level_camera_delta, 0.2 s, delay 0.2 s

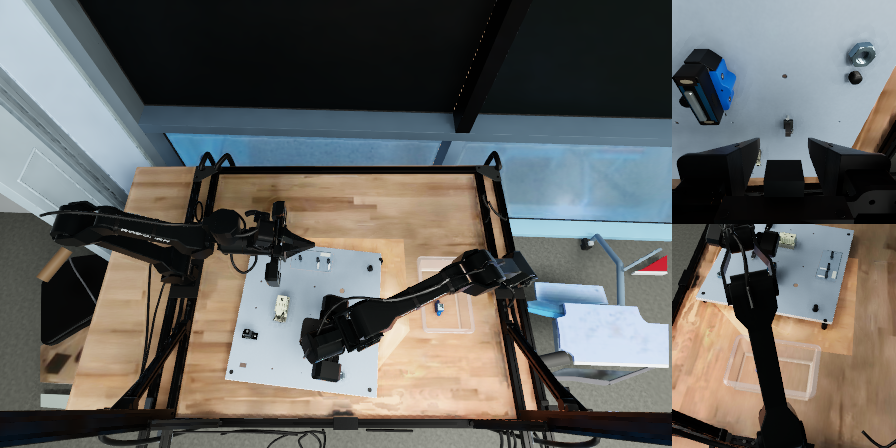R -47 944 147, -46 89 6, -13 0 -99, 48. Camera 1036, -1 90 44, 100 1 0

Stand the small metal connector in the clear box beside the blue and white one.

R485508498500500500501
